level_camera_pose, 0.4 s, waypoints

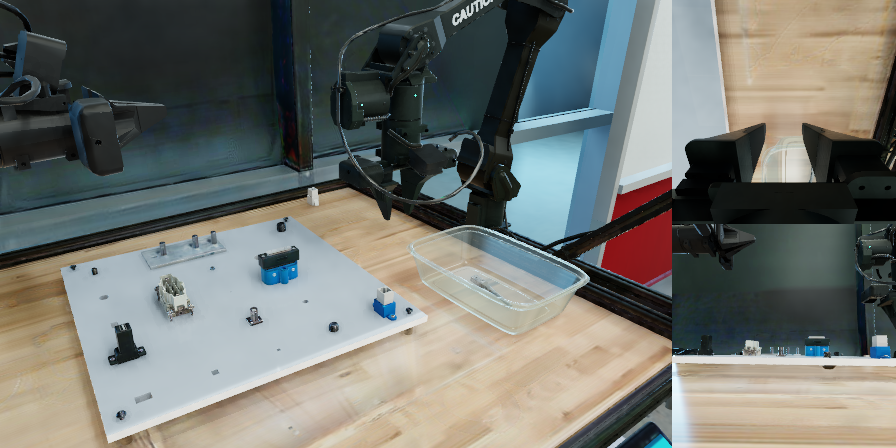R 95 306 761, 0 100 0, 83 0 56, 38. Camera 402, 0 40 92, 100 0 0
R524576440500600500583500556038

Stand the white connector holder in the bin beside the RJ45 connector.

R504579475500600500582500557038
